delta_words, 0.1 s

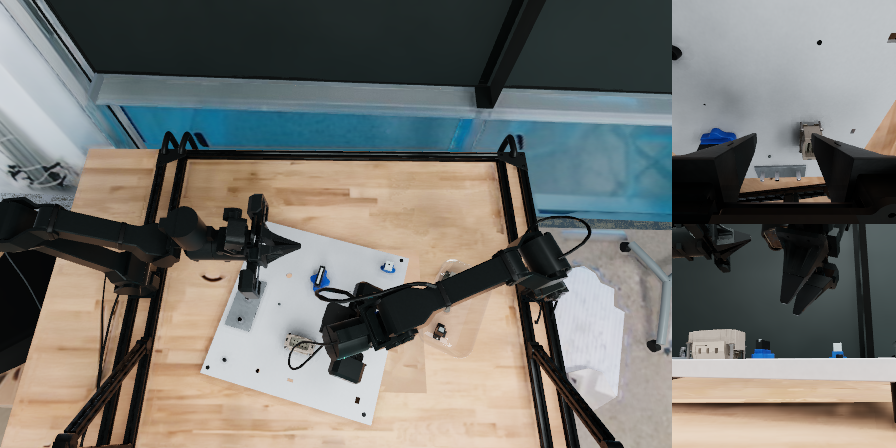R 17 923 177, -37 92 12, -32 0 -95, 54. Camera 1029, 0 91 42, 100 0 0

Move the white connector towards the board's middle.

R left 57 down 4 near 15 tipaway 1 ccw 1 tipleft 2 close 1
